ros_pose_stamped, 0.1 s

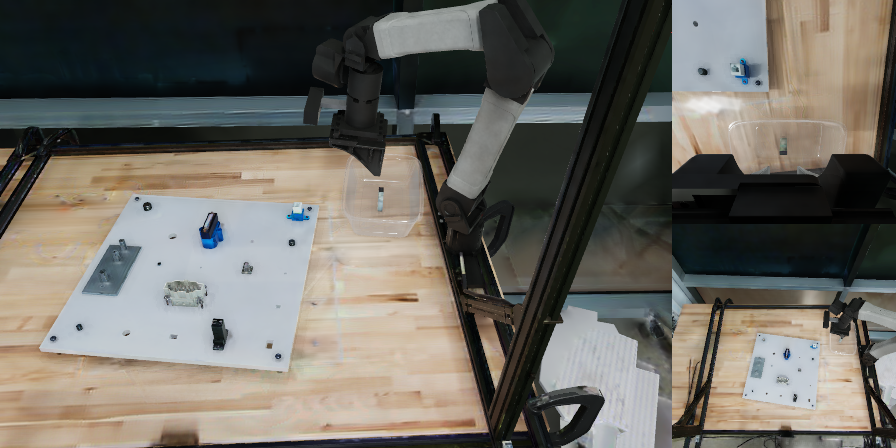R 149 -130 113, 8 0 -100, -13 -99 -1, 41. Camera 260 744 727, -3 -75 -66, -100 4 0
pose: {position: {x: 0.1485, y: -0.1296, z: 0.1126}, orientation: {x: -0.997, y: 0.067, z: -0.041, w: 0.002}}
gripper: {position: 0.0412}

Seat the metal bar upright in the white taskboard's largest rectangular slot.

pose: {position: {x: 0.1413, y: -0.1286, z: 0.0955}, orientation: {x: -0.998, y: 0.068, z: -0.007, w: 0.005}}
gripper: {position: 0.0415}
